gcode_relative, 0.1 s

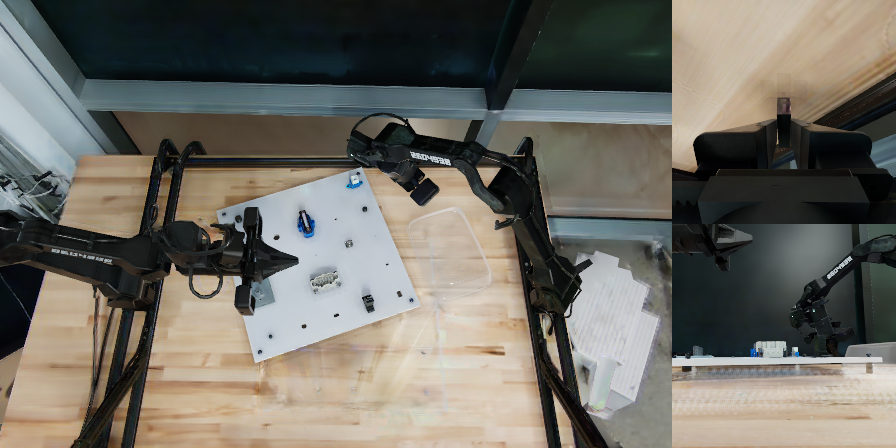R 284 -309 36, -39 -31 -87, 63 -78 -1, 10. Camera 451 293 1053, 2 -42 -91, -100 -1 -1

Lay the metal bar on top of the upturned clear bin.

G91 G1 X0.1 Y0.2 Z13.5 A0.0 B0.0 C0.0 S0.0
